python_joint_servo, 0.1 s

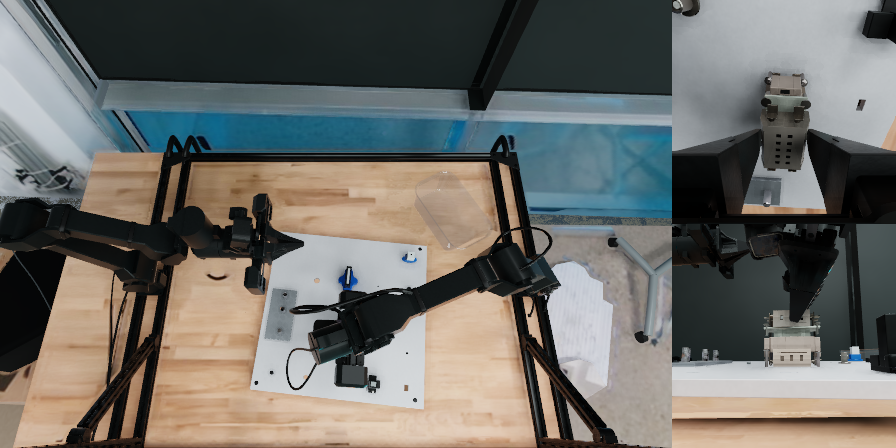R joints 21 127 112 -64 6 23, 447 158 92, 21 -3 -98, 4 100 -3, 34. Camera 465 310 1033, 1 -42 -91, -100 -1 0
arm.servo_j([0.375, 2.224, 1.950, -1.117, 0.102, 0.404])
arm.gripper.move(0.034)

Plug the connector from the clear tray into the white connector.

arm.servo_j([0.375, 2.224, 1.928, -1.094, 0.101, 0.407])
arm.gripper.move(0.000)
